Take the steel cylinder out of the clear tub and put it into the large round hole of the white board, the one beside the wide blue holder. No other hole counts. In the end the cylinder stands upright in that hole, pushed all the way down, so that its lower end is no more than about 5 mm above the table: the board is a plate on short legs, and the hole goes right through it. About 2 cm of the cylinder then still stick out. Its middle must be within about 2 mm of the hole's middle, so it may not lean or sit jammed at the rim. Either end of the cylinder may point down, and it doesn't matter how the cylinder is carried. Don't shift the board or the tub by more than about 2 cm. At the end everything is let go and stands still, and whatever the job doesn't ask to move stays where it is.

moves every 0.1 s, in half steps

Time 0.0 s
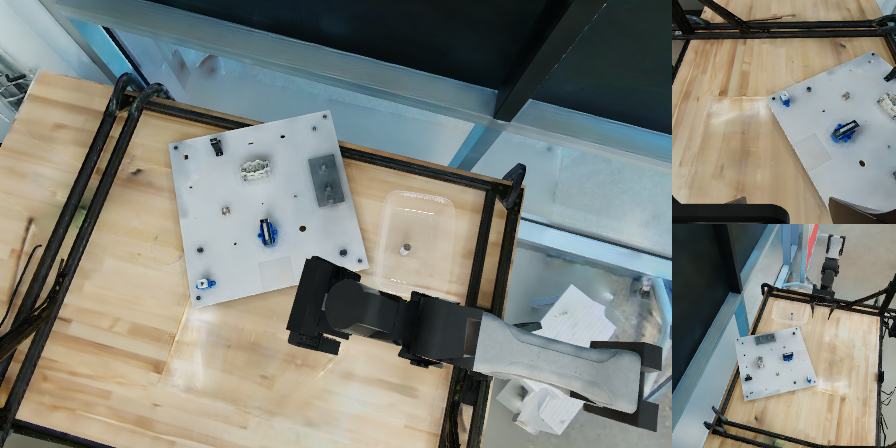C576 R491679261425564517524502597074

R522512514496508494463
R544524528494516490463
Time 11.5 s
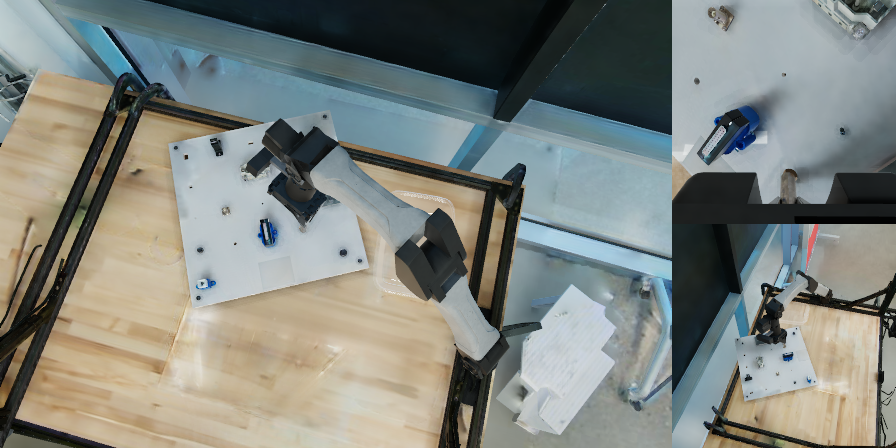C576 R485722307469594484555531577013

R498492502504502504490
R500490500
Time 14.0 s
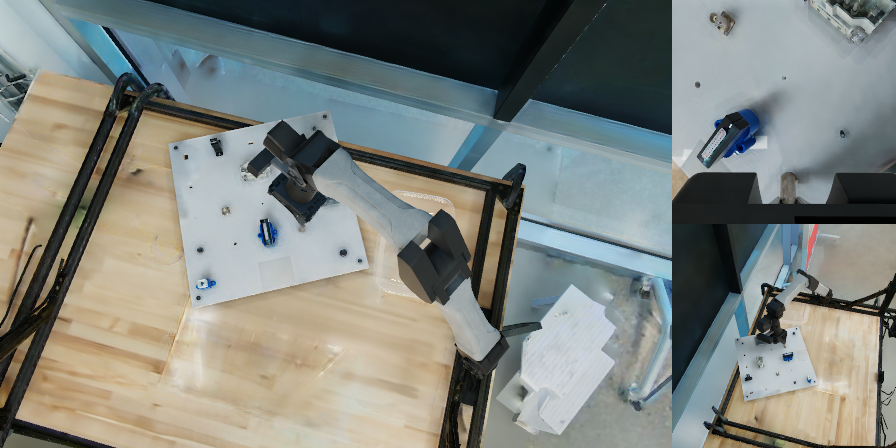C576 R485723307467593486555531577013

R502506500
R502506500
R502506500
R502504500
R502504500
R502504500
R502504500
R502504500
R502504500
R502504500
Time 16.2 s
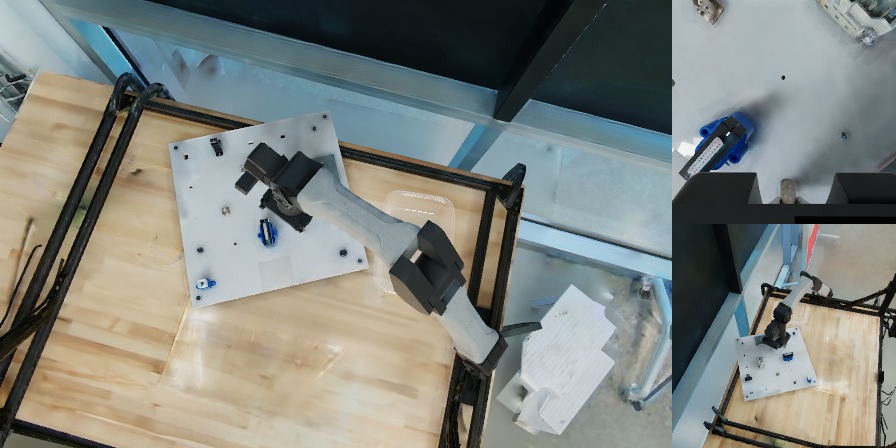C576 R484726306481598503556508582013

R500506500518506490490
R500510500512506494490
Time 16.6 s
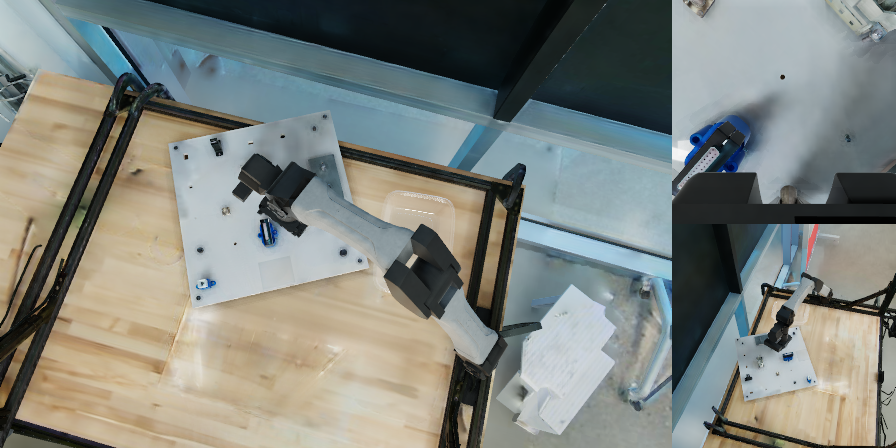C576 R484729305485599508557502582013

R500504500
R498506498
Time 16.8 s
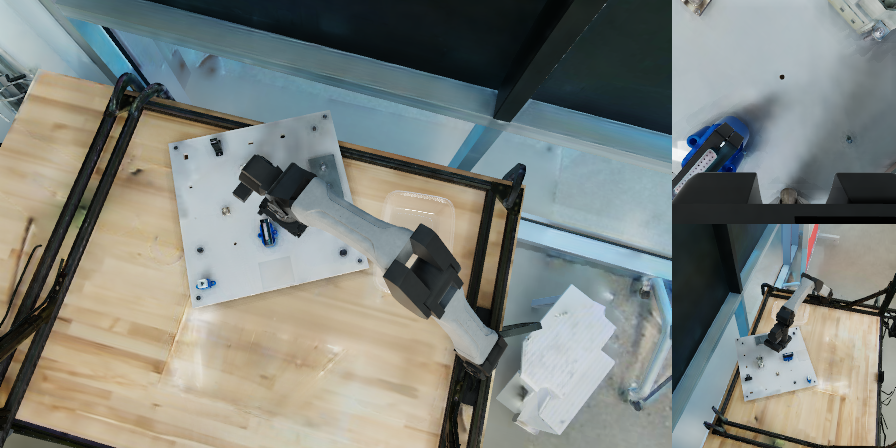C576 R484730305485599508557502582013

R498508498
R498506498
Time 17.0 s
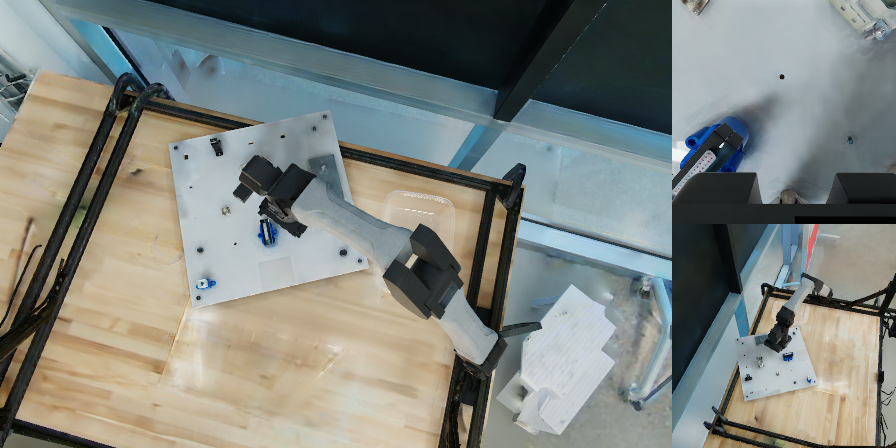C576 R484730305485599508557502582013

R498508498
R498508498
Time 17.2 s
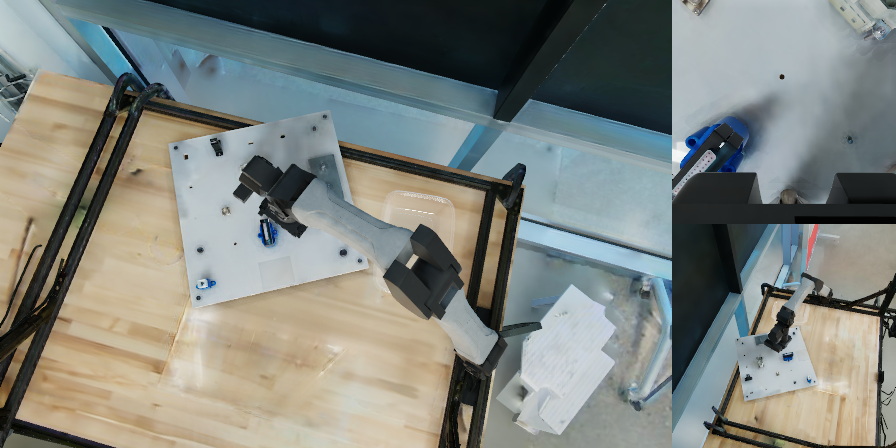C576 R484730305485598509557502582013

R498508498
R498508498
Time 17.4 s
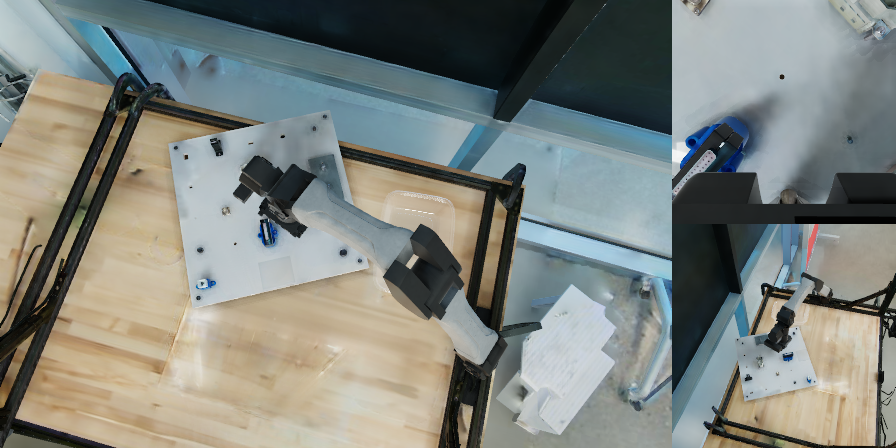C576 R484730305485598509557501582013

R498508498
R498508498
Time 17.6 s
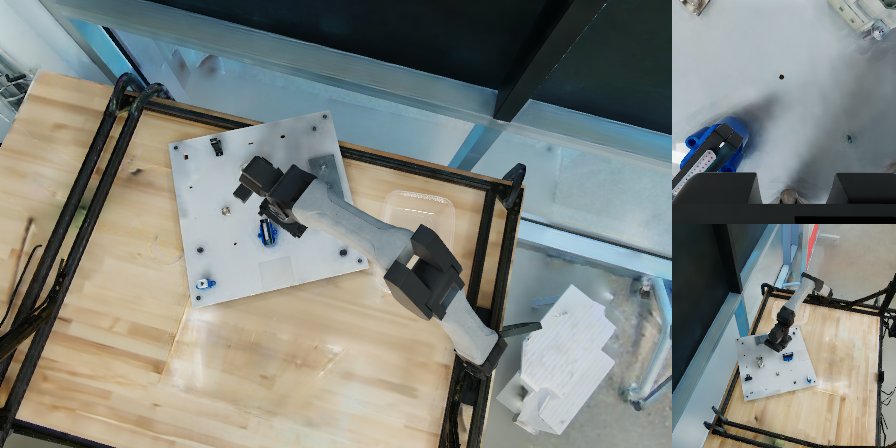C576 R484730305485598509557501582013

R498508498
R498508500
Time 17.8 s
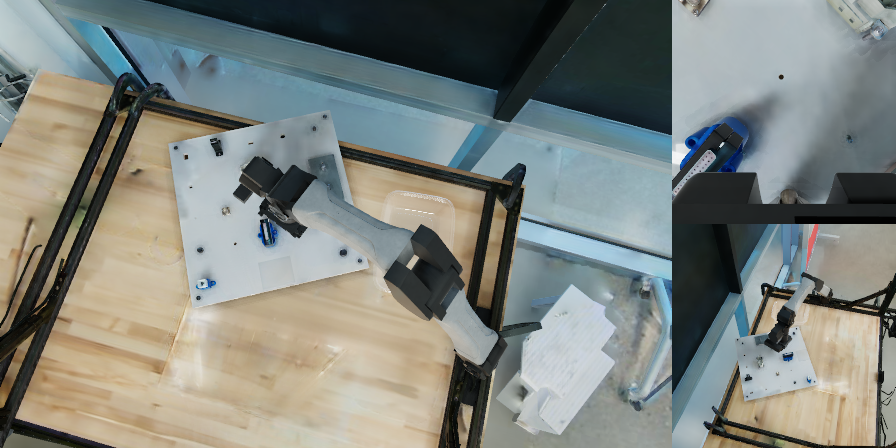C576 R484730305485598509558501582013

R498508500
R498508498498500500522
R498508498498500500522
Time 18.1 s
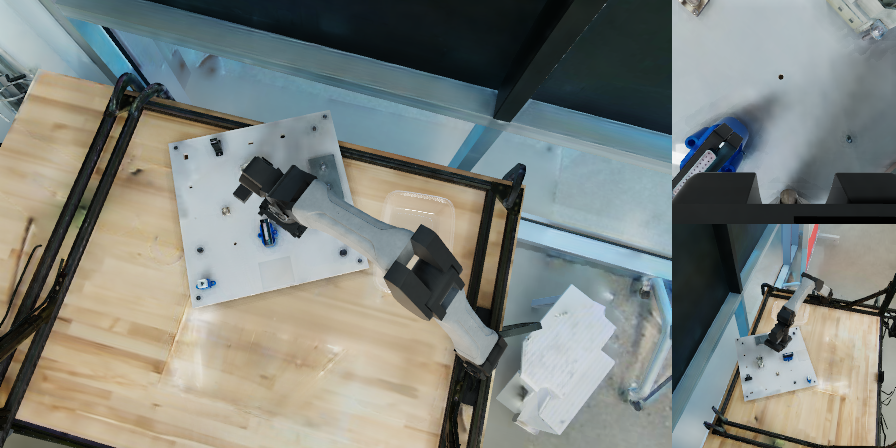C576 R483730305484598509558502582023

R498508498498500500520
R504506506
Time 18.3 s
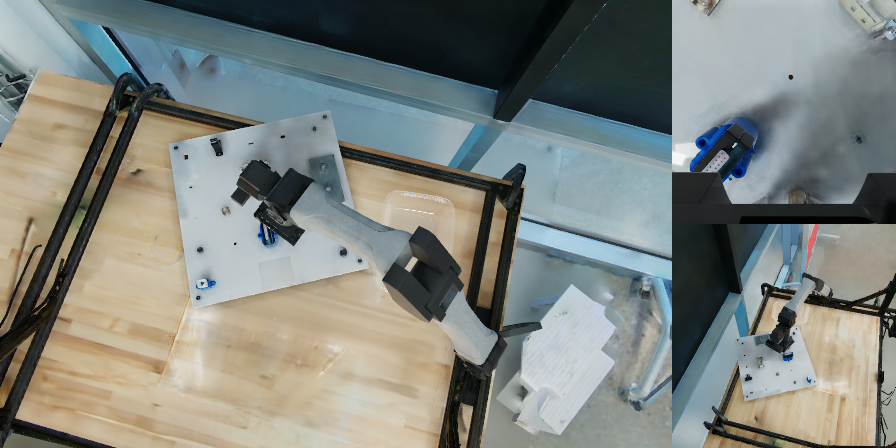C576 R483730304485598509557501582034

R506506508
R504506506
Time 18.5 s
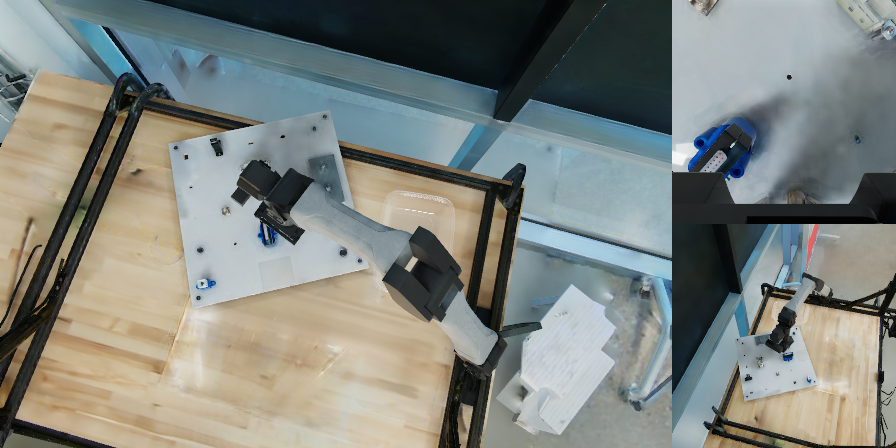C576 R483730304485598509558501582033

R504506506
R504506506
R510472500
R518438494
R526404490
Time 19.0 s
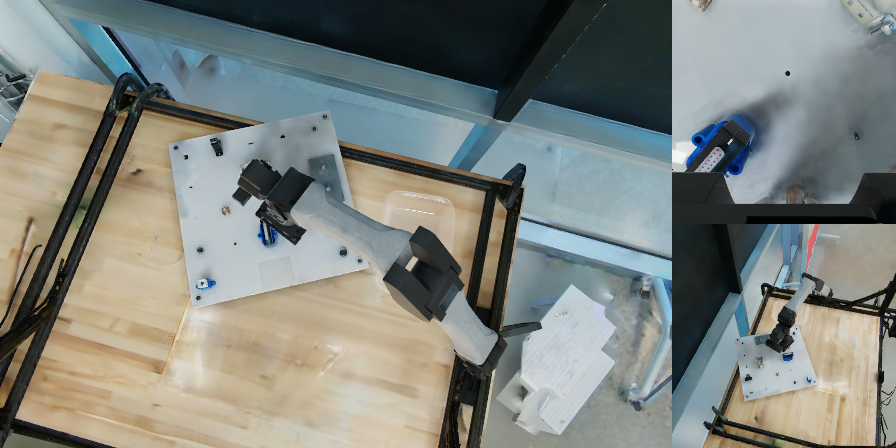C576 R484729304486599508558501582033

R528372486
R518382490504500506500
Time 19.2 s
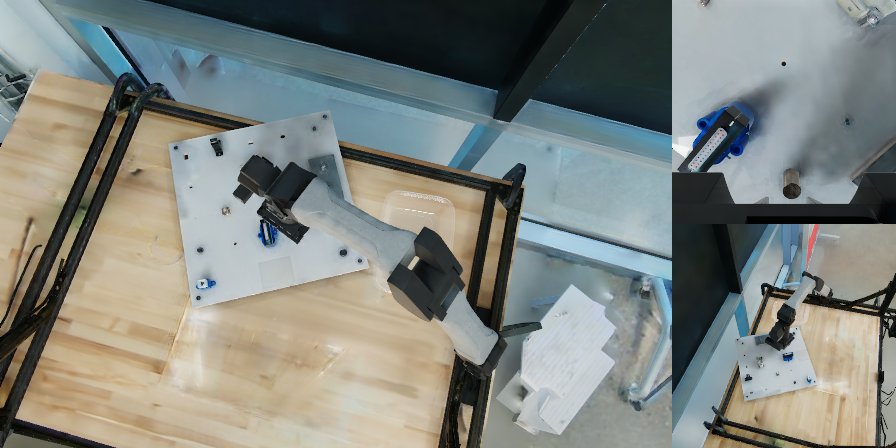C576 R486724303487599507558501581033

R514406492506500506500
R512436492
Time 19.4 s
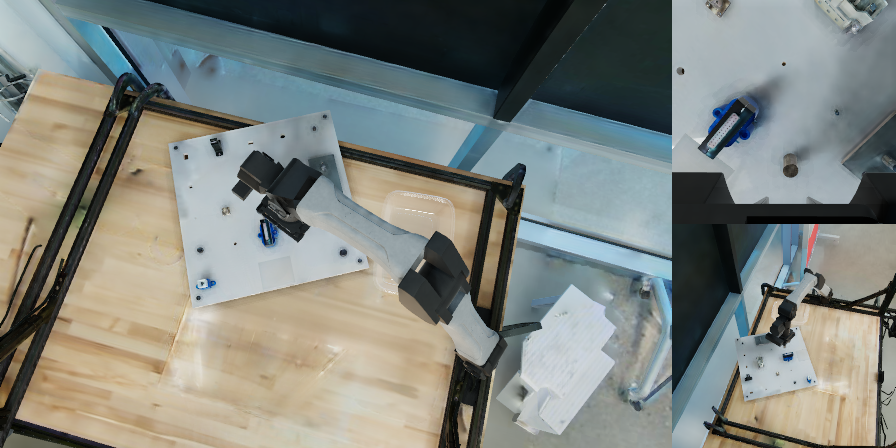C576 R486719303486599508558501581033

R508458494
R504462496
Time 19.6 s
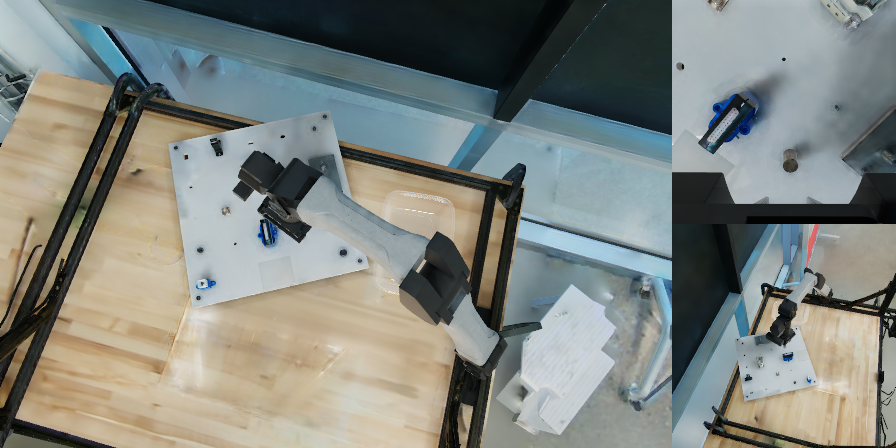C576 R487718302487599508558501581033

R500462498504498506500
R498462500504498506500
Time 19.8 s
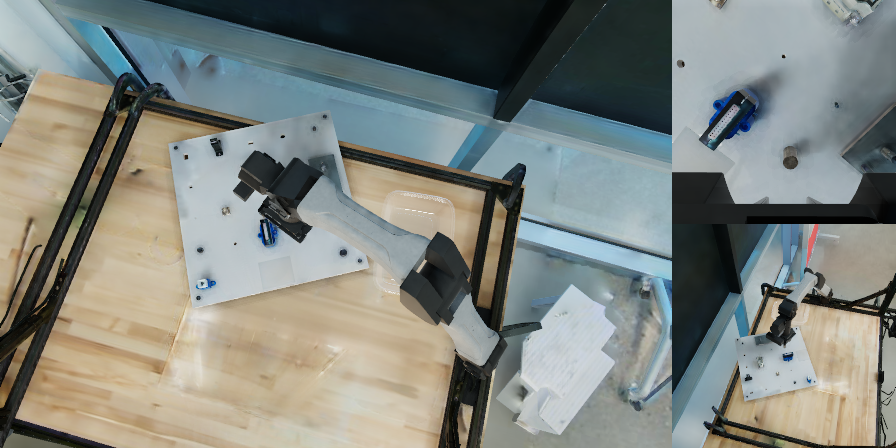C576 R487717302487599508558501581033

R496466500504498506500
R496476502
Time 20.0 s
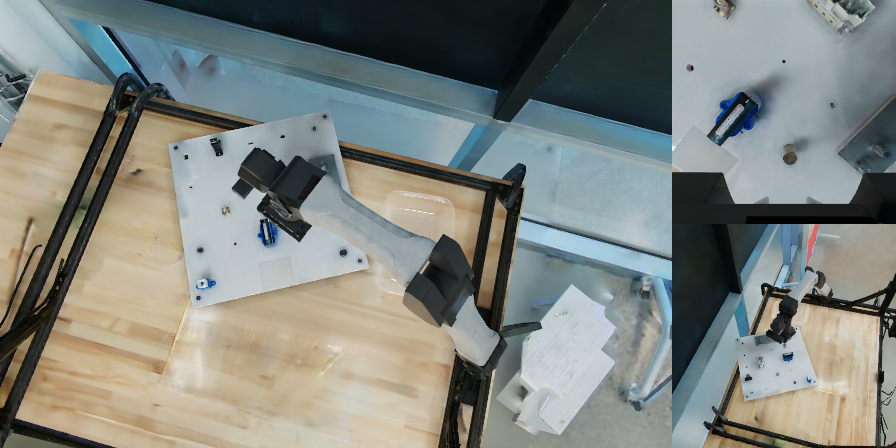C576 R487714302485598509558501581033

R500492498
R502504498
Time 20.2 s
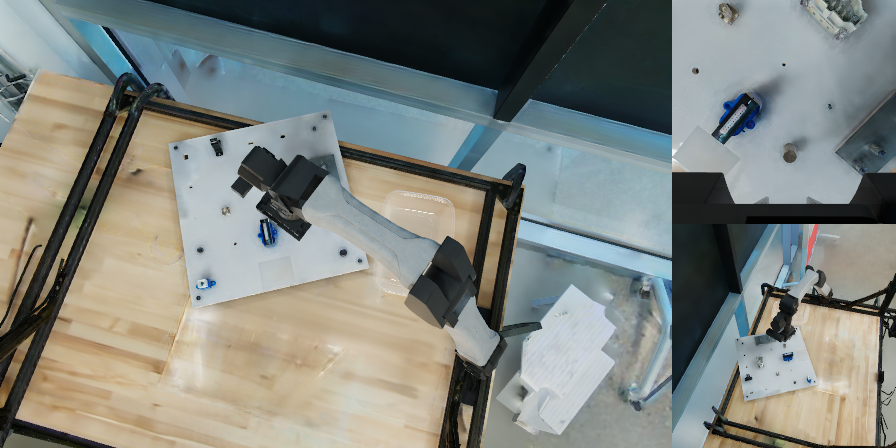C576 R487713302484598510558501581033

R502510498
R502508498
